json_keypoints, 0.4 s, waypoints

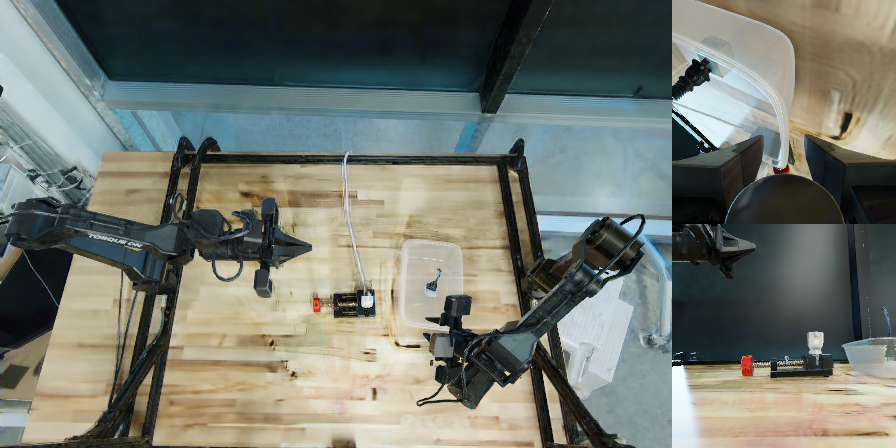R 272 110 58, 55 -45 -70, 9 87 -49, 33. Camera 477 303 1040, 1 -41 -91, -100 -2 0
{"arm": {"points": [206.6, 164.6, 142.6, 269.5, 87.1, 70.9, 274.5, 133.2, 45.1]}}

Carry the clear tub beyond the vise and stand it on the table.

{"arm": {"points": [206.5, 159.0, 133.9, 269.3, 86.0, 59.1, 273.2, 123.1, 38.3]}}
